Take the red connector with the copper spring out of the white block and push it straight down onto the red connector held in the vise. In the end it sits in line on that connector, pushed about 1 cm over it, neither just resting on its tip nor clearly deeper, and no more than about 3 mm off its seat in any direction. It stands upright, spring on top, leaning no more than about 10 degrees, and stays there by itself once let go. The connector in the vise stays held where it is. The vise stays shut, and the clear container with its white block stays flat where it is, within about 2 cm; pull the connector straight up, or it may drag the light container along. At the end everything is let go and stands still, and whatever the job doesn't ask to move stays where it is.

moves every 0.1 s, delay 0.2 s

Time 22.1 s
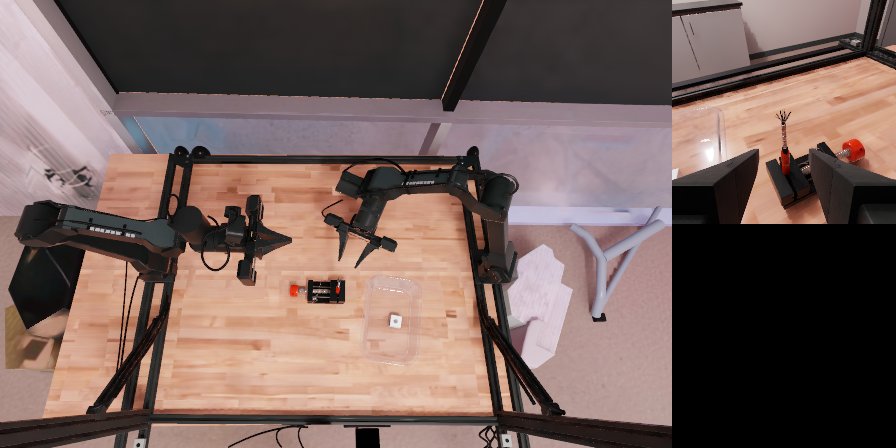C567 R515731321459531414410504544039

done
